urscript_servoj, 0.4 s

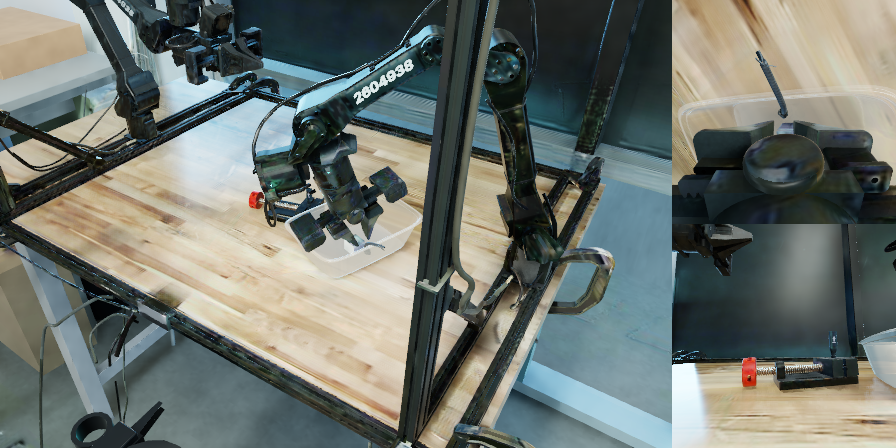R joints 30 110 74 -72 13 65, 254 106 55, -14 -33 -93, 51 79 -35, 19. Camera -108 737 601, 44 -68 -58, -84 -55 0
servoj([0.5282, 1.9136, 1.2993, -1.2586, 0.2234, 1.1271])
rq_move(195)

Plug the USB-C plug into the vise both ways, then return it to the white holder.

servoj([0.5305, 1.9116, 1.2647, -1.2263, 0.2236, 1.1279])
rq_move(190)
